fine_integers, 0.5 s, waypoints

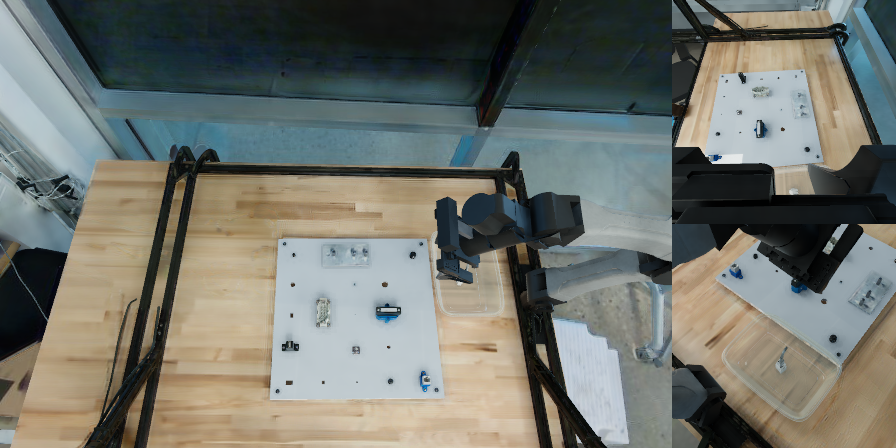R 268 -28 212, 64 -4 -77, -5 -100 1, 74. Camera 499 298 1039, -1 -44 -90, -100 -1 2
26847,-2813,21184,29274,-653,10595,7400

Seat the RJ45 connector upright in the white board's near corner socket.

19299,-4391,16875,30268,-664,7876,7400
